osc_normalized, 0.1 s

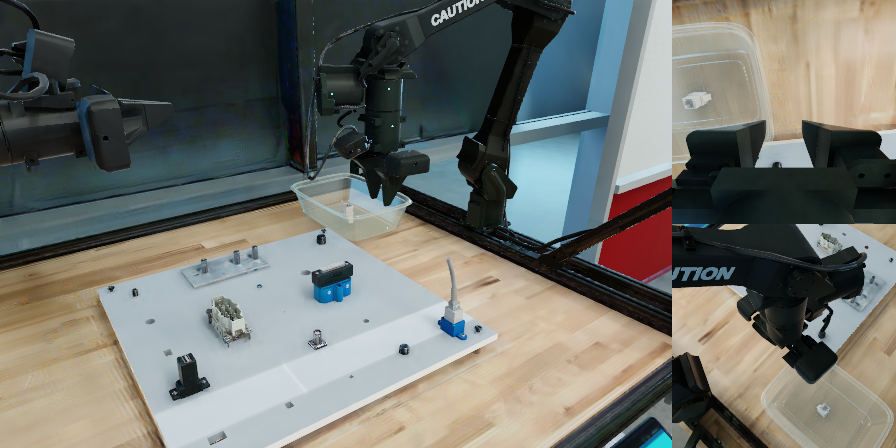R 179 -77 98, 1 1 -100, 12 99 2, 37. Camera 696 548 396, -52 -76 -40, -83 56 0

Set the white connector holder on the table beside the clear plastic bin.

[-0.014, -0.079, -0.002, 0.008, 0.007, -0.006, 0.06]
